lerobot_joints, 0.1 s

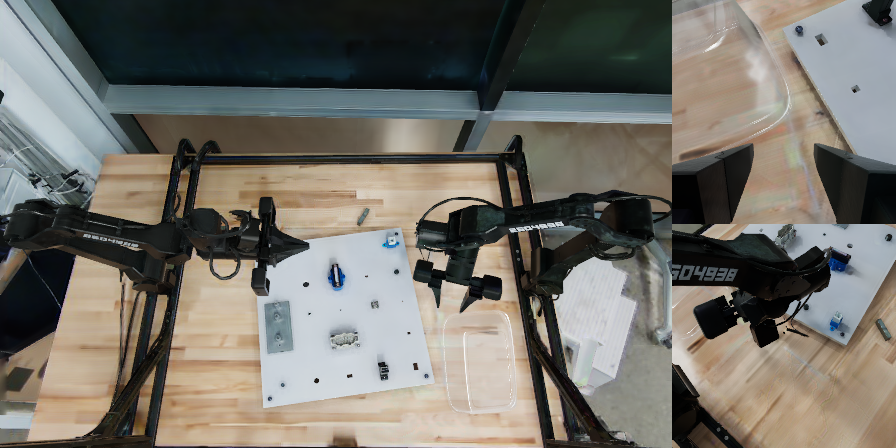R joints -10 83 43 -51 -38 97, 225 70 80, 9 61 -78, 96 -27 -11, 45. Camera 465 308 1047, 2 -41 -91, -100 -1 -2
{"j1.pos": -10.0, "j2.pos": 83.1, "j3.pos": 43.0, "j4.pos": -51.4, "j5.pos": -38.1, "j6.pos": 97.5, "grip.pos": 56}

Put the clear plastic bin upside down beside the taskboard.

{"j1.pos": -12.9, "j2.pos": 82.9, "j3.pos": 45.5, "j4.pos": -56.2, "j5.pos": -34.0, "j6.pos": 95.7, "grip.pos": 57}
